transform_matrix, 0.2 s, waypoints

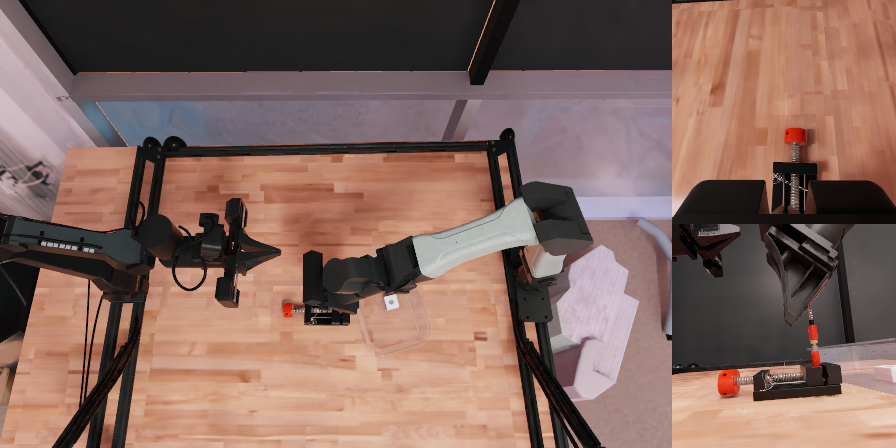R 451 75 99, 66 6 -75, 1 -100 -6, 3. Camera 443 304 1081, -1 -38 -92, -100 1 1
matrix: 0.750 0.014 0.661 0.451 -0.032 -0.998 0.057 0.075 0.661 -0.064 -0.748 0.099; gripper: 0.003

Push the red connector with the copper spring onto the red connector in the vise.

matrix: 0.754 0.014 0.657 0.449 -0.031 -0.998 0.056 0.073 0.656 -0.063 -0.752 0.089; gripper: 0.000
